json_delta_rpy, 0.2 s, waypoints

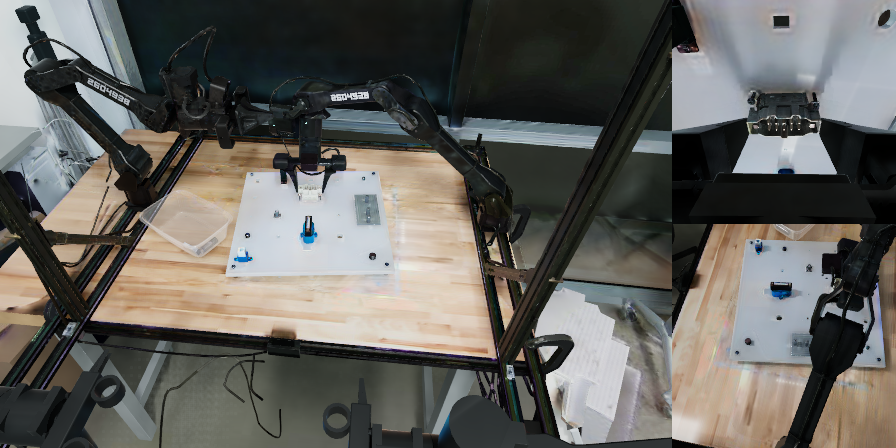R 469 -57 63, 0 27 -96, -99 -10 -3, 63. Camera 308 821 760, 8 -73 -68, -99 -11 0

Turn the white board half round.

{"arm": {"position": {"x": 7.7, "y": 1.1, "z": 0.0}, "rotation": {"roll": 0.0, "pitch": -1.1, "yaw": -0.5}, "grip": 0.29}}
